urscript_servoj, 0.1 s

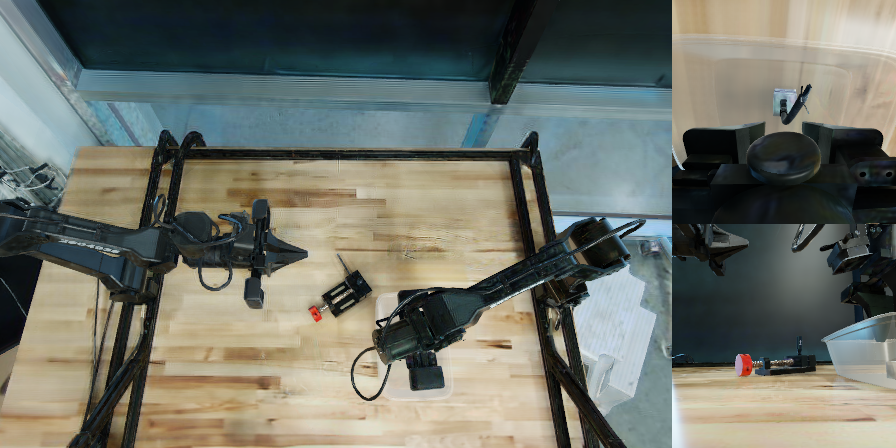R joints 21 105 74 -54 1 16, 324 124 61, 8 1 -100, -10 100 0, 38. Camera 478 300 1025, 0 -42 -91, -100 -1 0
servoj([0.3746, 1.8373, 1.2906, -0.9477, 0.0235, 0.2767])
rq_move(134)

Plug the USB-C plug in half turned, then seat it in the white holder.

servoj([0.3702, 1.8720, 1.4247, -1.1015, 0.0132, 0.2642])
rq_move(122)
